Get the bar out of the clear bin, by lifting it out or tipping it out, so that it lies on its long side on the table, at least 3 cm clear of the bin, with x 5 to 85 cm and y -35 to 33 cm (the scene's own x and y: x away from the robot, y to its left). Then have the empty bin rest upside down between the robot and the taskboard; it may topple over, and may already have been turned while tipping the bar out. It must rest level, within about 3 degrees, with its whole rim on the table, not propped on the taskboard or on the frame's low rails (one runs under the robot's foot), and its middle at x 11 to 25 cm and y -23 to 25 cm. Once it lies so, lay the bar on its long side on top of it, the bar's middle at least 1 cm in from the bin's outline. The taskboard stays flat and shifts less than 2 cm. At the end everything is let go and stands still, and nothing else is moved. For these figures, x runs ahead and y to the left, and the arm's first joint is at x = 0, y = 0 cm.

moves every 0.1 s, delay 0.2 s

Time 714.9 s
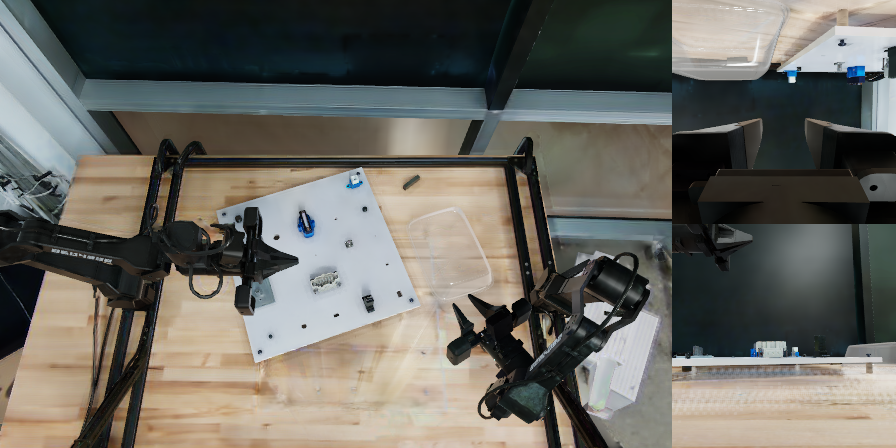C565 R560734314454528584412498453035

hold
hold
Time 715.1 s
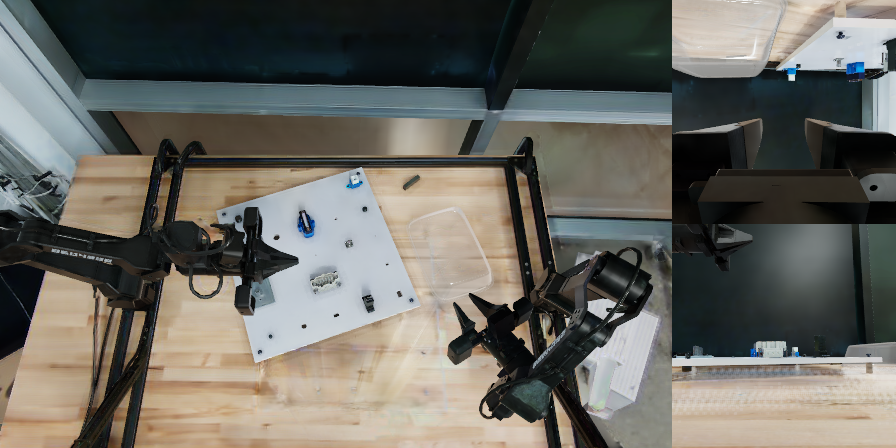C565 R559734314454529584412497453035

hold
R500501501500501500500
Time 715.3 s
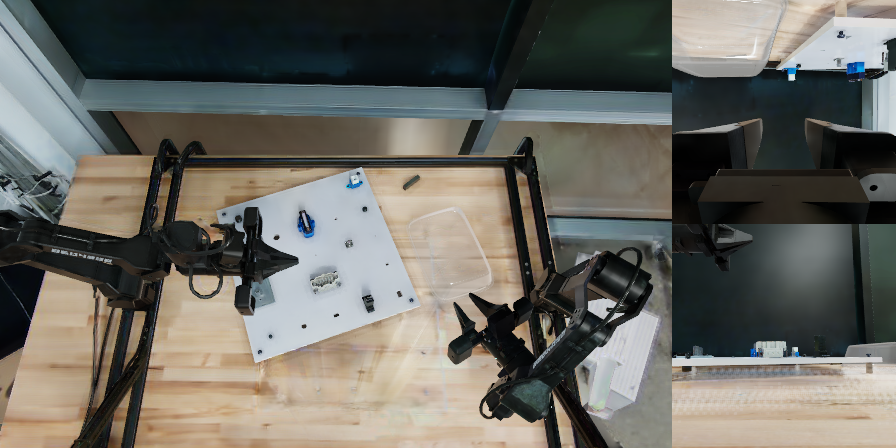C565 R559734314454529584412497453035

R498501502499504499500
R494503504498509498500
R491504507496513497500
R489506510494516497500
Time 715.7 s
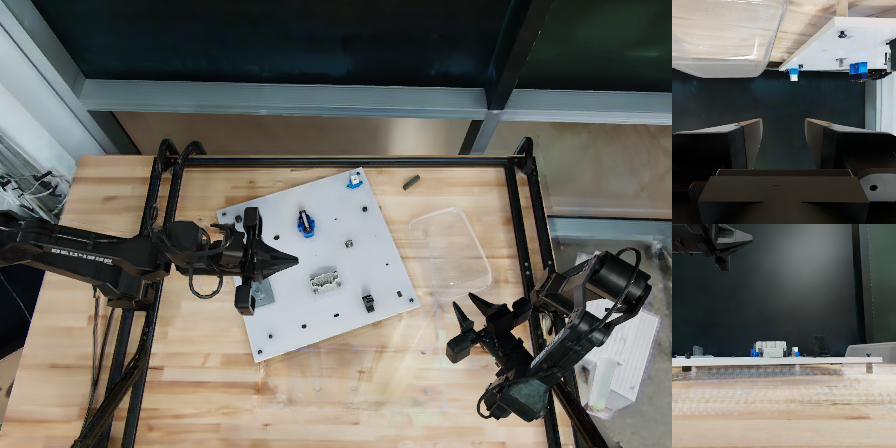C565 R558735315459531586409497458035

R486507512493519497500
R483509516492522496500
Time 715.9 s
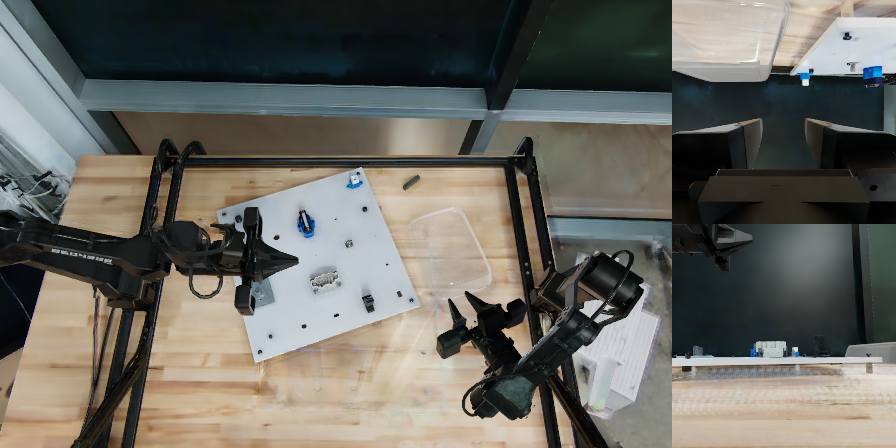C565 R556736317469535589405498468035

R480509521490524496500
R478510526489525497500
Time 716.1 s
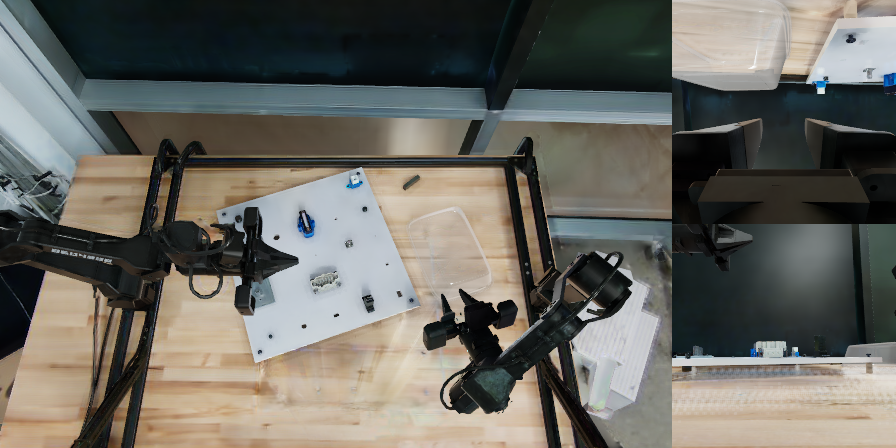C565 R553738320484540590402499483035

R477511530488526499500
R476511536487527499500
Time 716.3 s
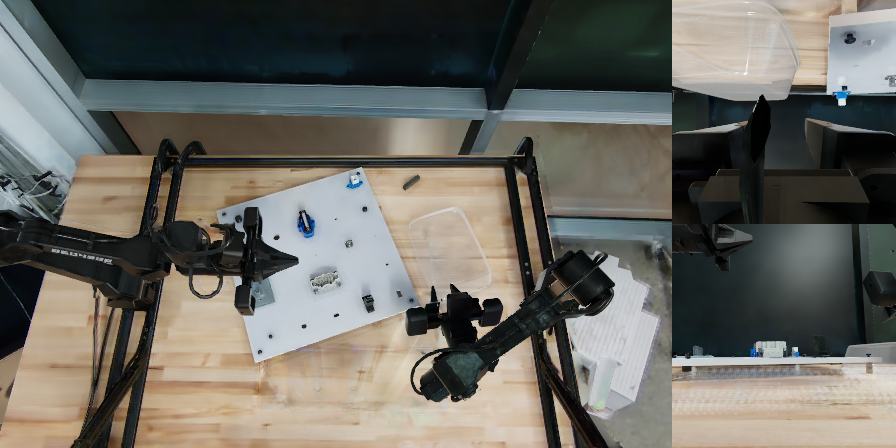C565 R548740325501547588400501500035

R477511542486526500500
R478510548486525502500
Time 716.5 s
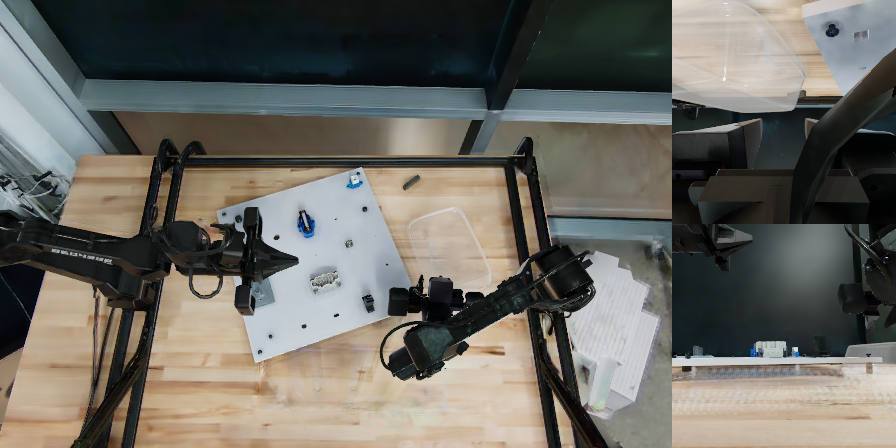C565 R543742332517554582402503519035

R480510552487525504500
R484510557487524506500
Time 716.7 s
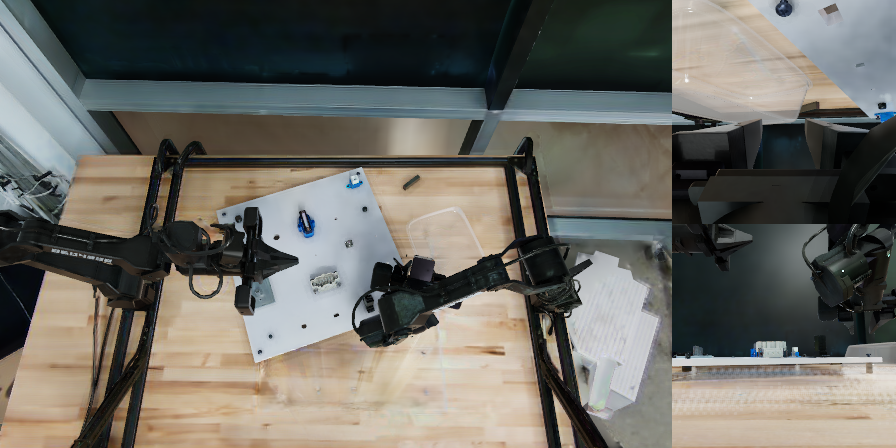C565 R538744341530562572407504535035

R488509560488522507500
R493507561489519508500
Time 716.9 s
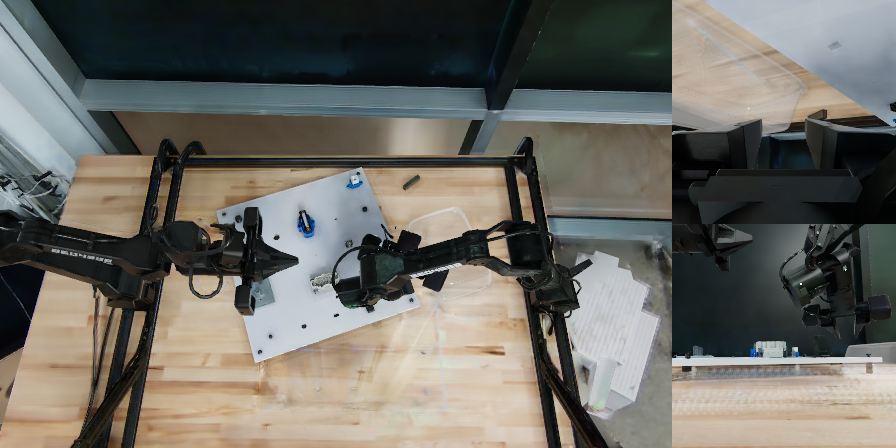C565 R535746353539569560414505551035

R498506560491517508500
R502505558493516508500
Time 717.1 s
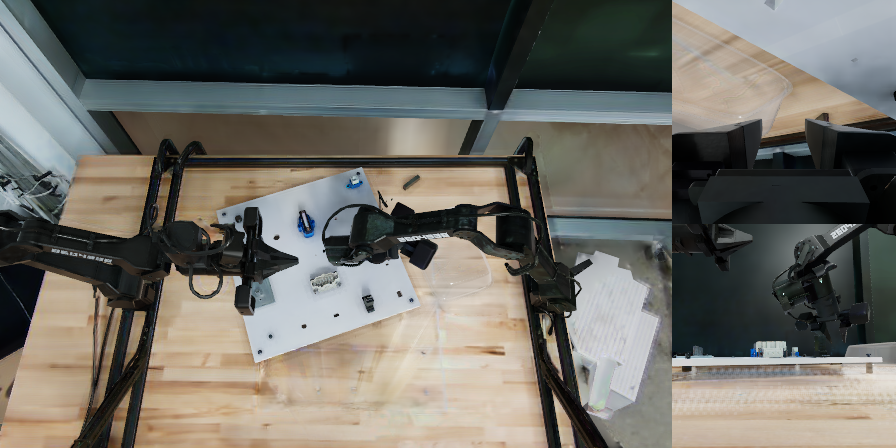C565 R533748365544576549422505562035

R506504553494514507500
R508503546495512507500
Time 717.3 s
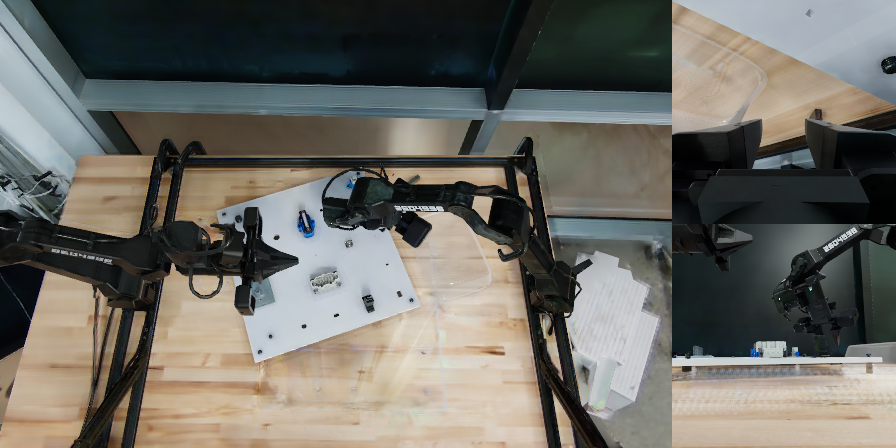C565 R533749377544580540429505570035

R508502538497509506500
R507501528498506505500
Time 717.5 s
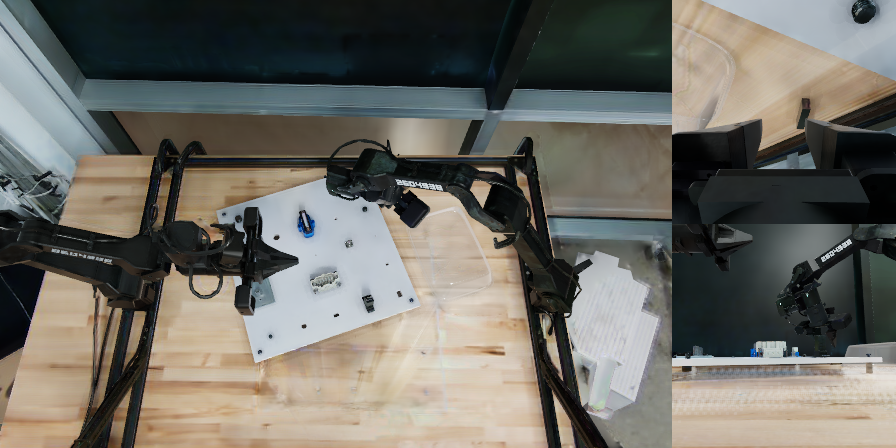C565 R535749387544584533435504576035

R504501517499503503500
R501501506
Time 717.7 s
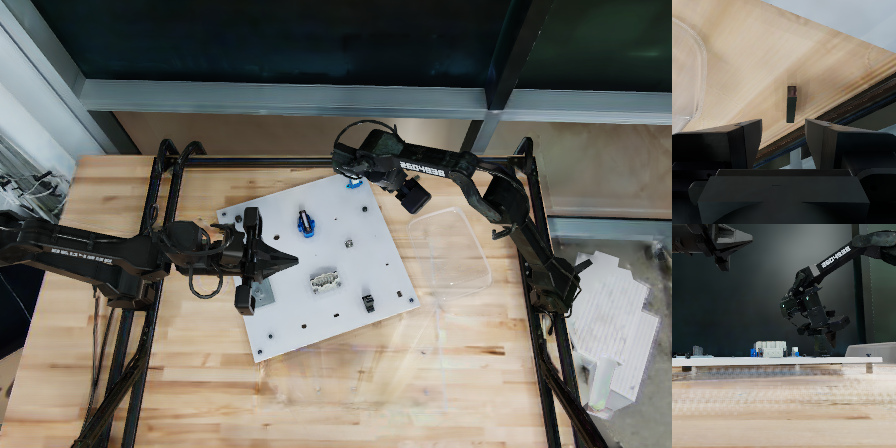C565 R537750393542586529439503579035

hold
hold
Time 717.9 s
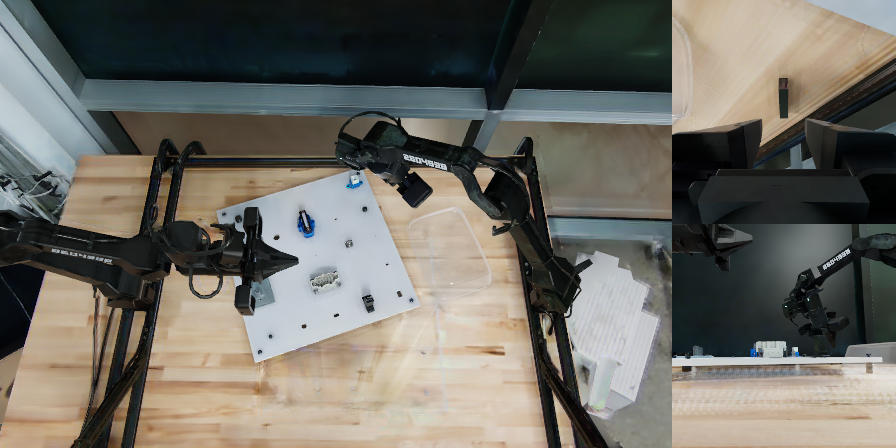C565 R537750395542586529440503580035

hold
hold
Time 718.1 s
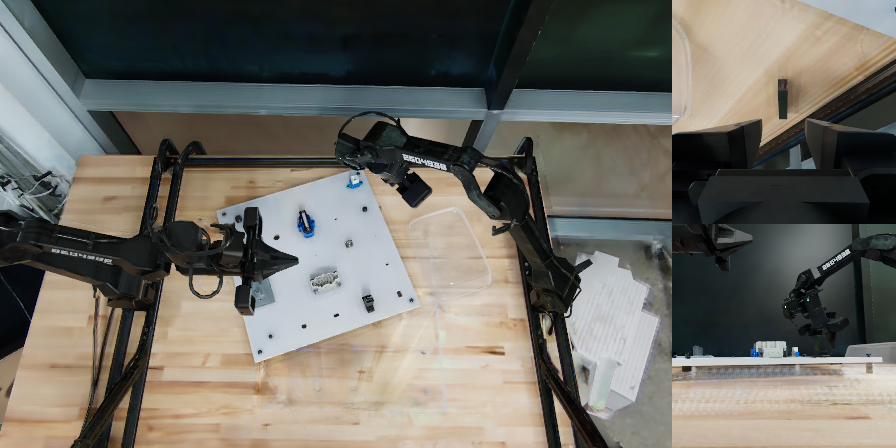C565 R537750395542586529439503579035

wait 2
R503508503
R508516507
R511521509
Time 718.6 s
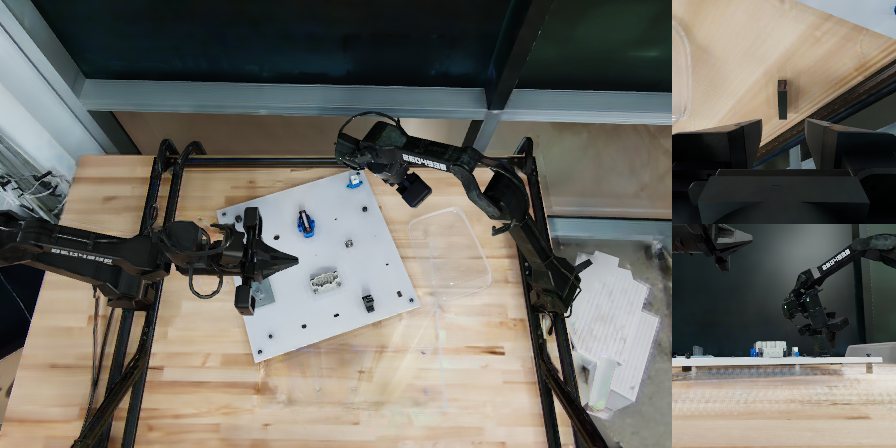C565 R537751395542586528439503580035

R509520508
R508517506
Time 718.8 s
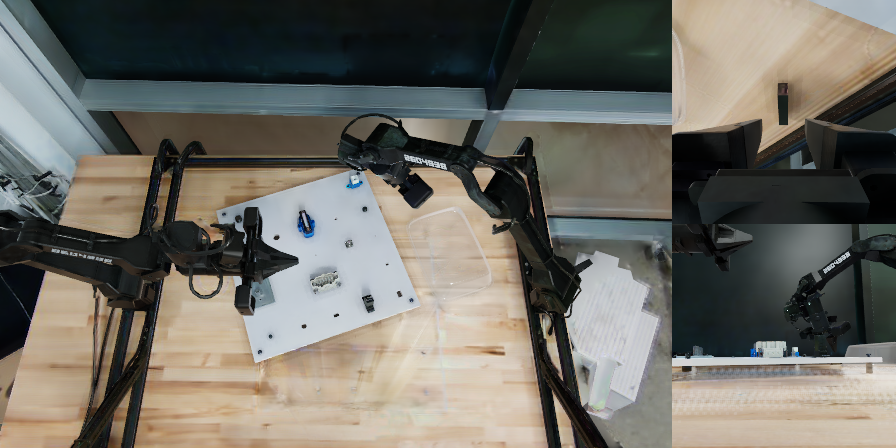C565 R539755397541587528440503580035

R506515506
R506513505500500499493
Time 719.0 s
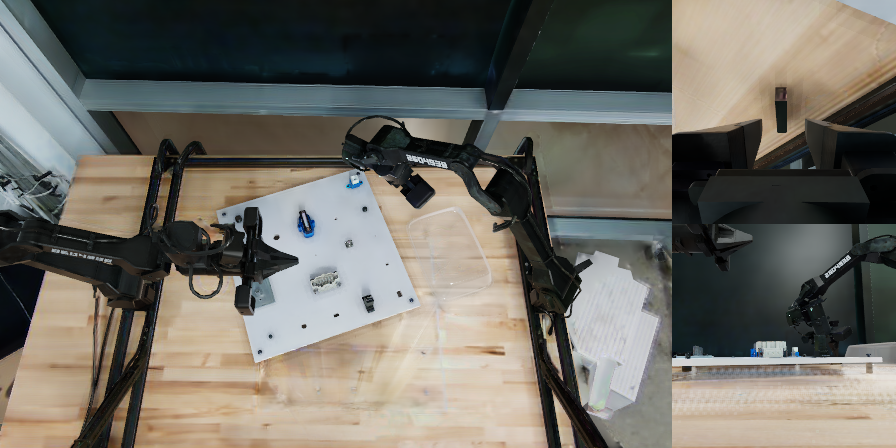C565 R541759398541587528440503580035

R504510504500500500493
R503506501500500500467
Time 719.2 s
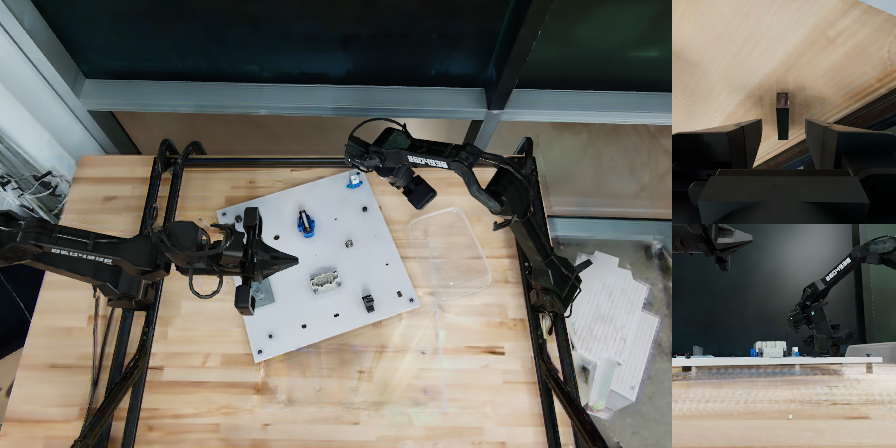C565 R542761399541587528440503580033

R501502500500500500471
R500500500500500500484
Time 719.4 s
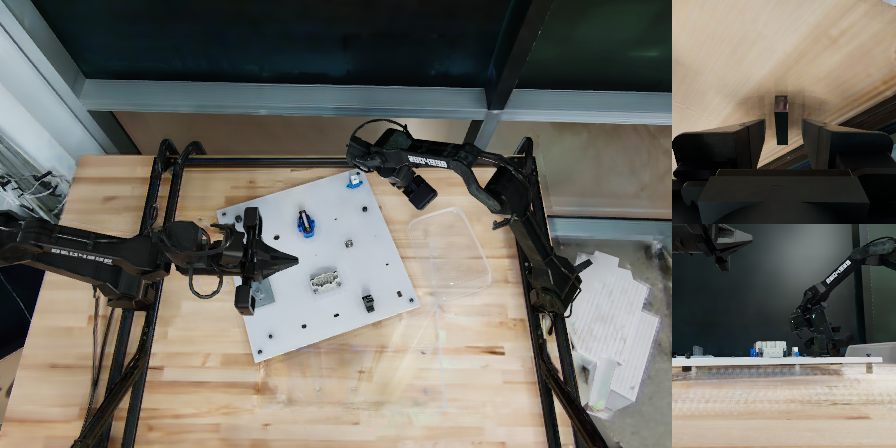C565 R543763400542586528440503580017

R500500500500500500491
R500500500500499500491
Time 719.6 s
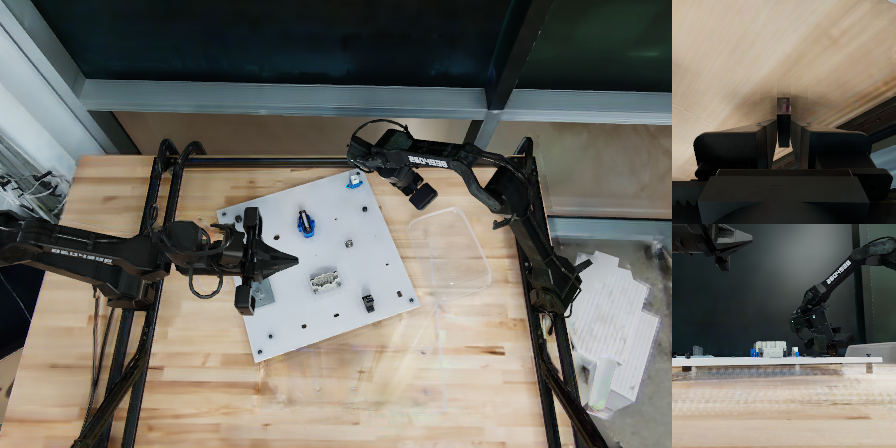C565 R543763400541586528440503580010

R500500500500500500491
R500492500
R500484500
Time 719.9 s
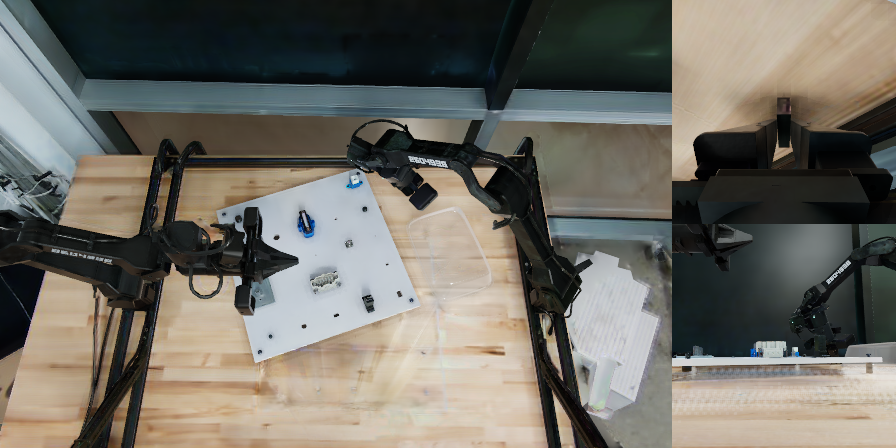C565 R543763399542586528439503579010

R501474500
R501468500
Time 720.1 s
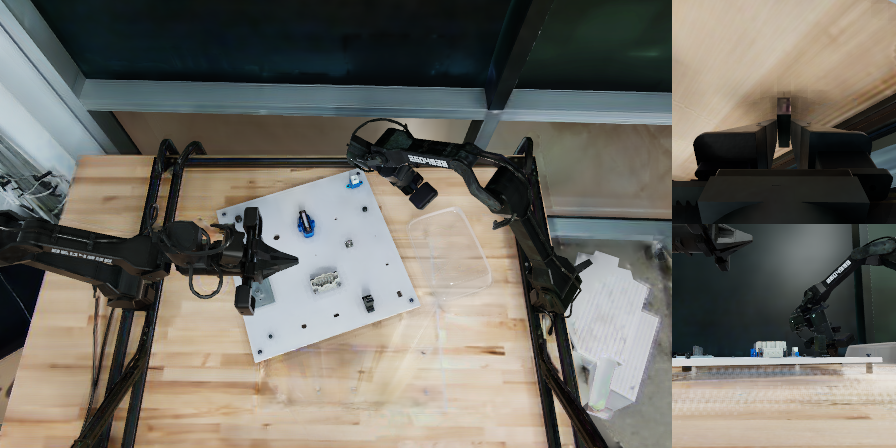C565 R543760400542586528439503579010

R501465500
R501465499
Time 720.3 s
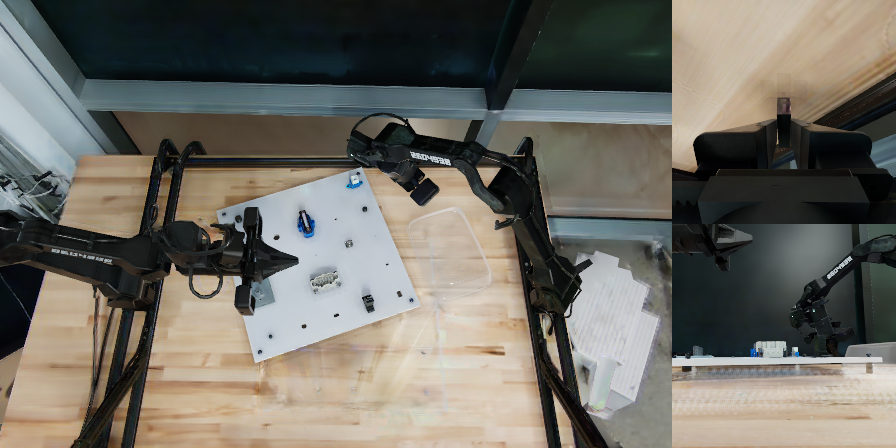C565 R543754400542586528439503579010

R500478499
R500492500
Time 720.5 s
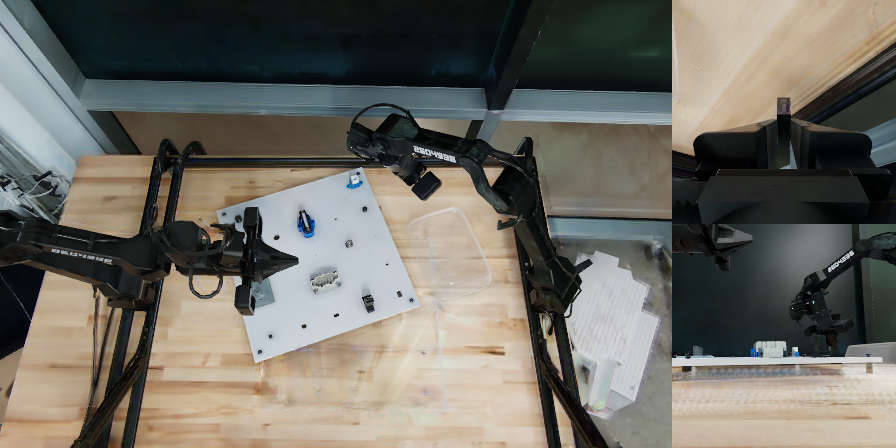C565 R543747400542586528439503579010

hold
hold
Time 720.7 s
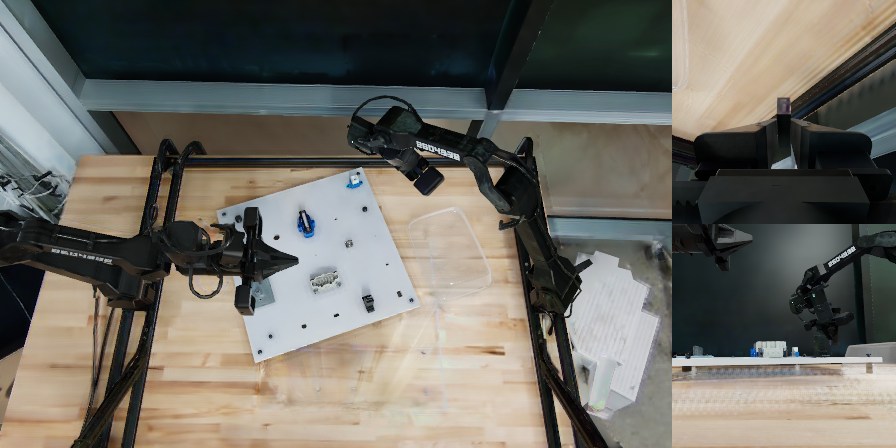C565 R543745400542586528439503579010

hold
hold
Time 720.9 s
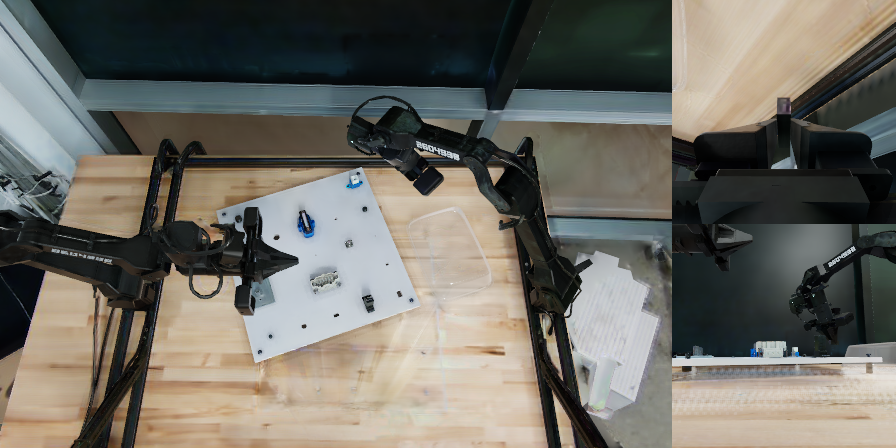C565 R543745399542586528439503579010

R500499496500499500491
R499496486500497500491
R500492472500495500491
R503490459500494500491
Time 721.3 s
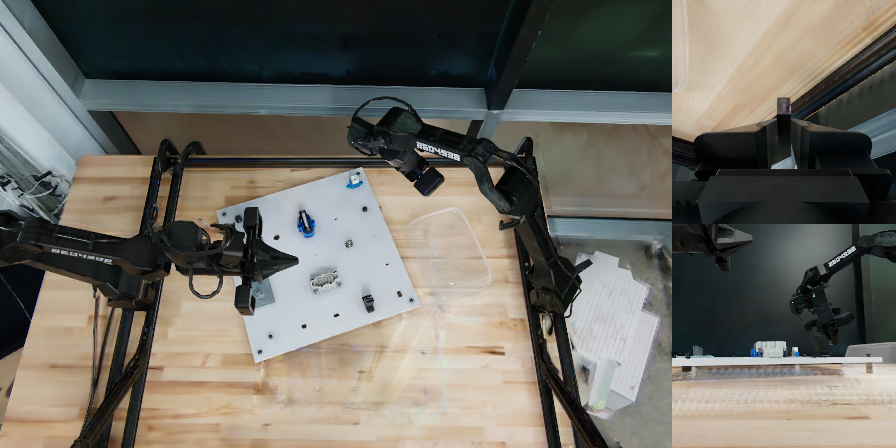C565 R543744397541586529438504579010

R507489450500493500491
R513490445499492500491
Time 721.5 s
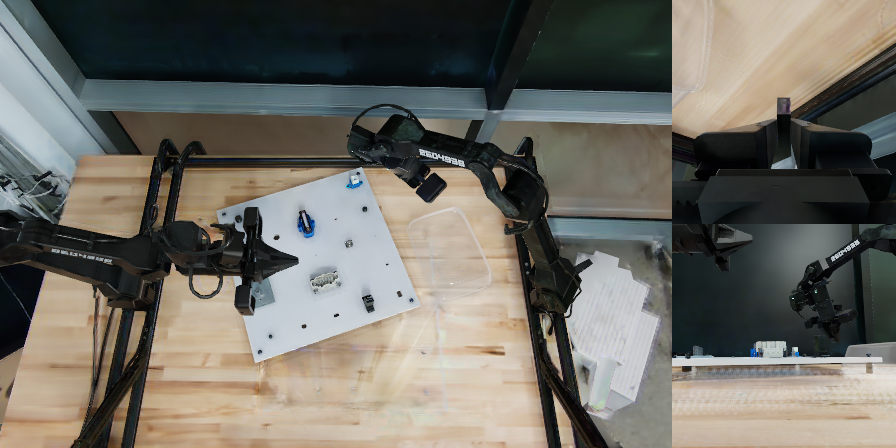C565 R543742390540586531435504576010

R519492443500491500491
R525496445500490500491
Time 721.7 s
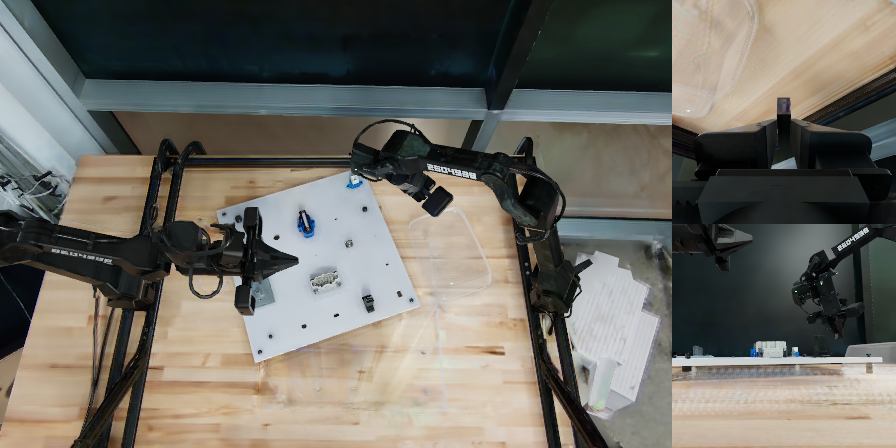C565 R545739378538586533430503572010

R529500451500491500491
R530503458500492500491
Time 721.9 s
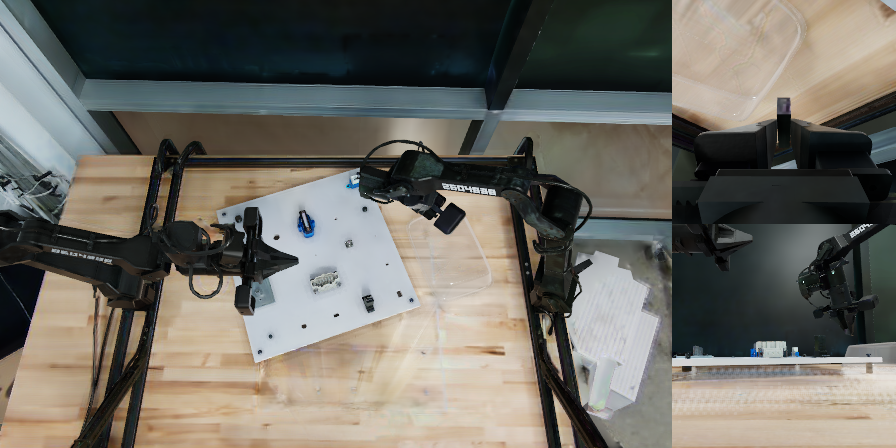C565 R550738367536586535426504567010

R528504466500493500491
R522504476500494500491
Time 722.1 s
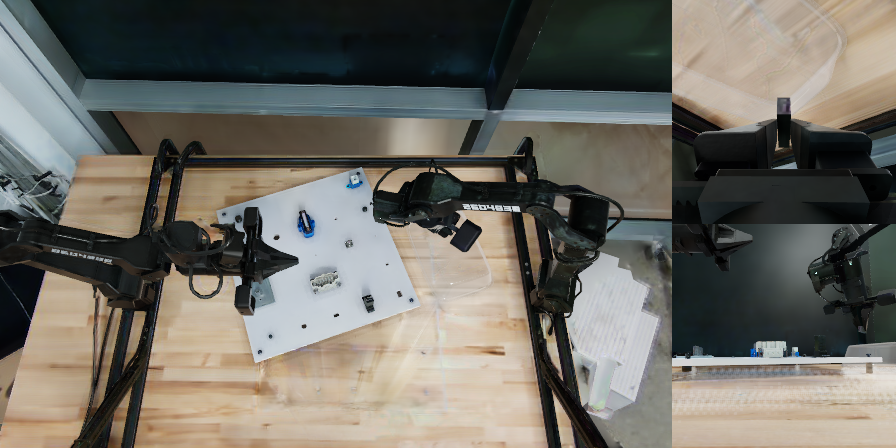C565 R556738358534586537422504562010

R514503487500497500491
R506502495
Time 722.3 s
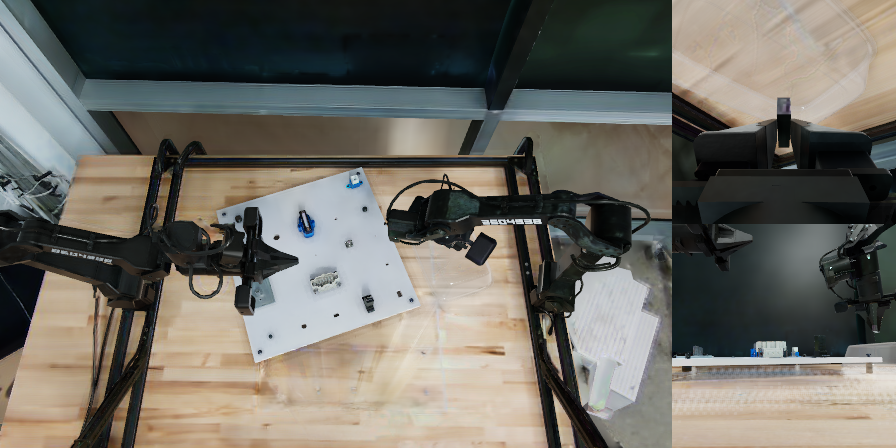C565 R561739353532586539419504559010

hold
hold
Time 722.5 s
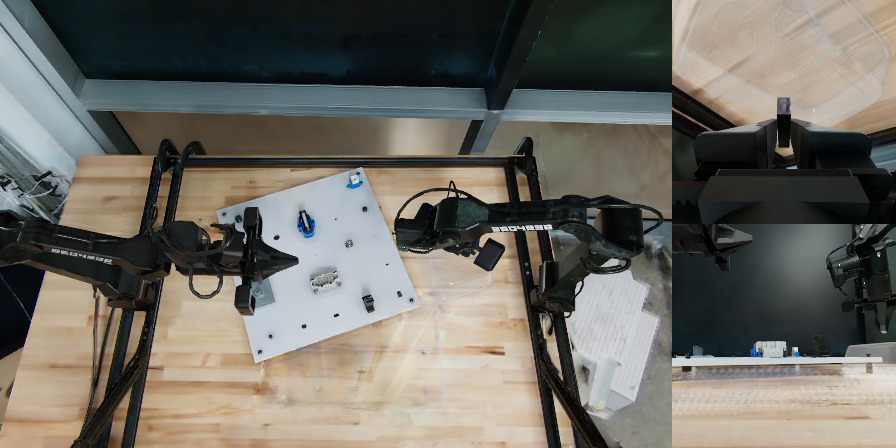C565 R563739351532586539419504558010

hold
hold
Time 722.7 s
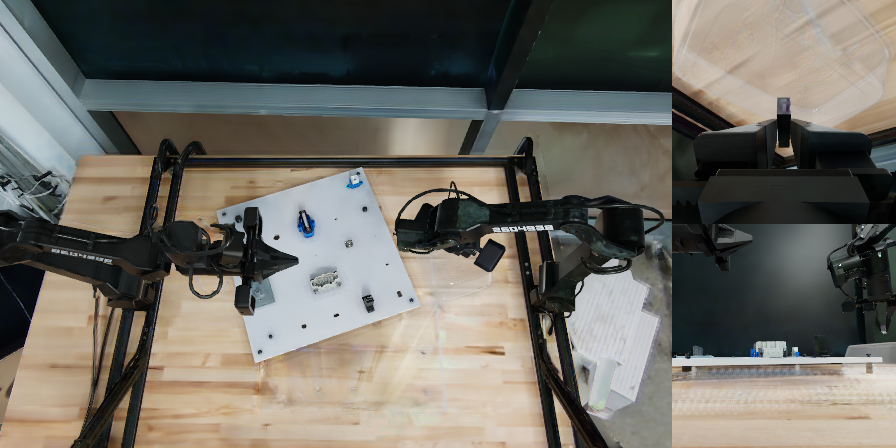C565 R563739351532586539419504558010

hold
R500506500
R500510500
R501512500
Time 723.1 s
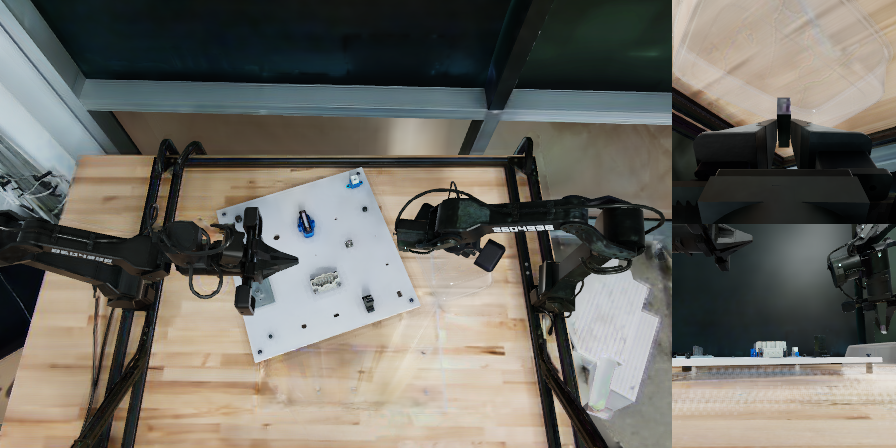C565 R563740351532586539419504558010

R501510500
R500507500
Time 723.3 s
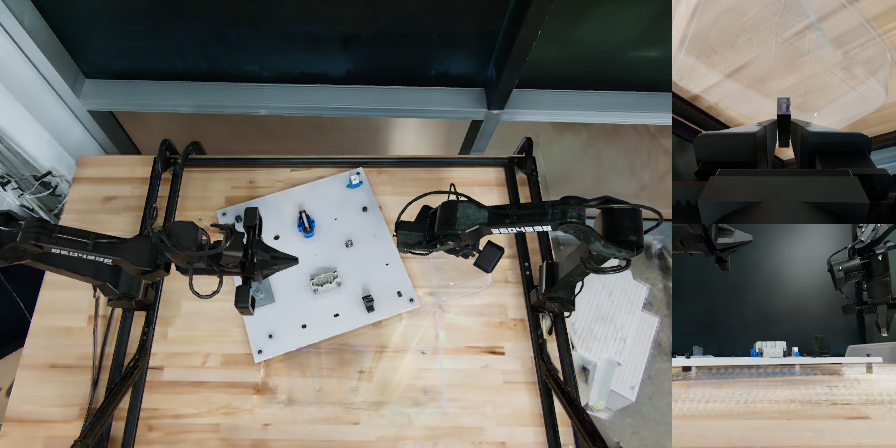C565 R563742351531587539419503558010

R499505500
R500505500
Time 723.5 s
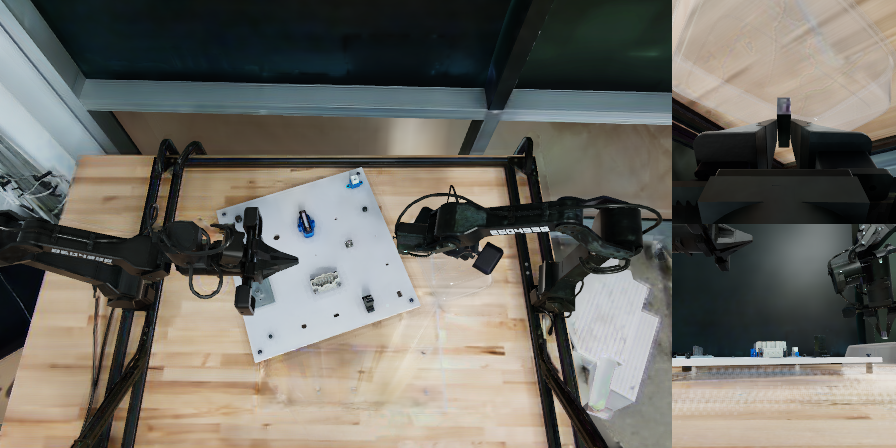C565 R563744351532586539419503558010

R500506500
R500506500
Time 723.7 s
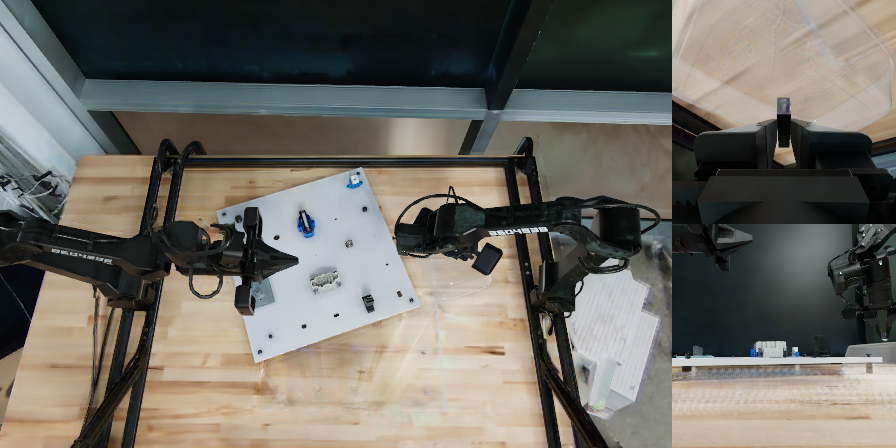C565 R563745351532586539419503558010

R500506500
R500503500
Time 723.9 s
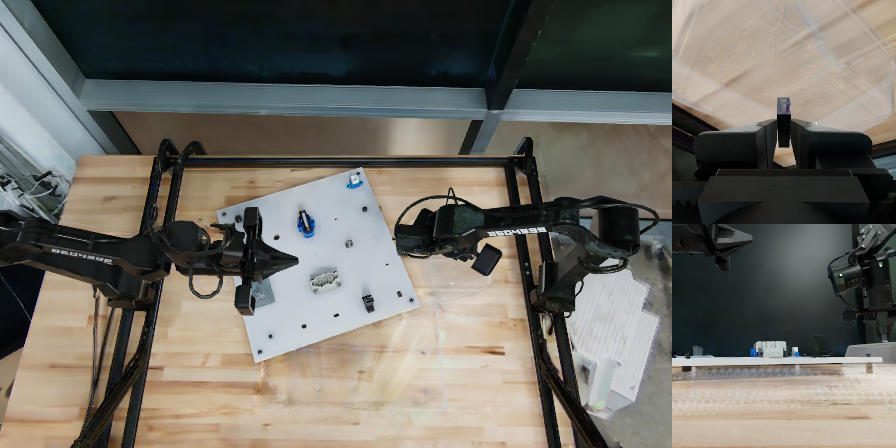C565 R563746351532586539419503558010

hold
hold
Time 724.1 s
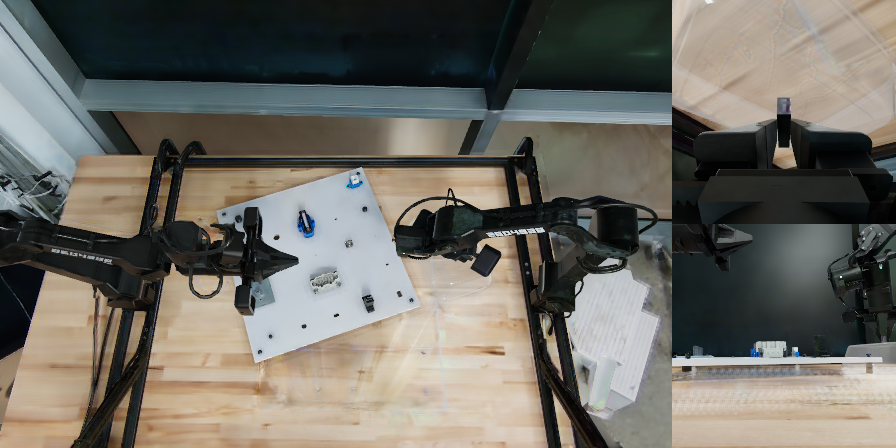C565 R563747351532586539419503558010

hold
R499500500500500500523
R500501500500499500523
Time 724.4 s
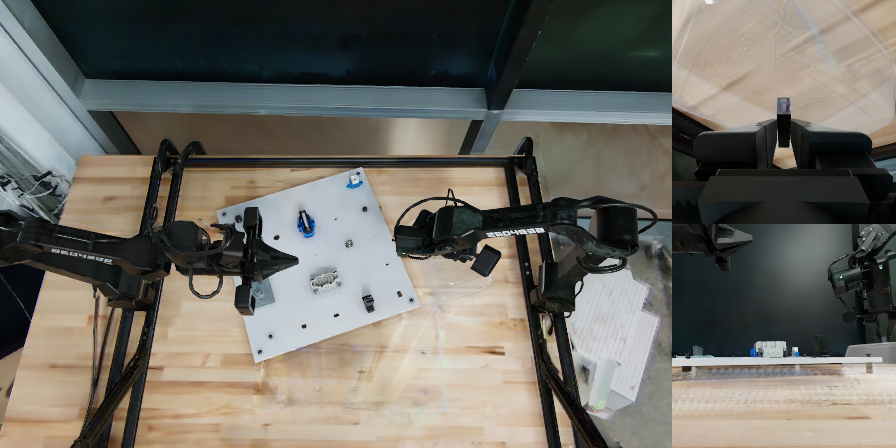C565 R563747351532586539419503558010

R500500501500500500518
hold
